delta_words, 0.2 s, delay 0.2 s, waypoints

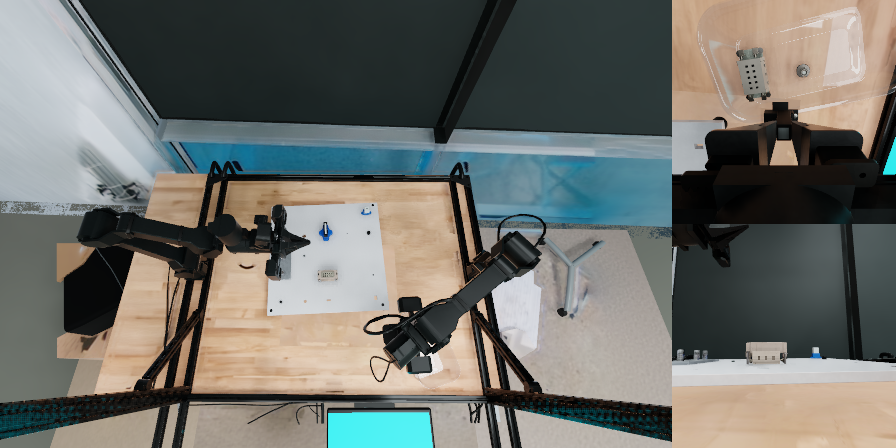R 206 936 90, 0 100 1, 6 1 -100, 13. Camera 1044, 0 91 42, 100 0 0

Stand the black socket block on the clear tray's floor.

R right 53 down 5 near 41 tipaway 0 close 13
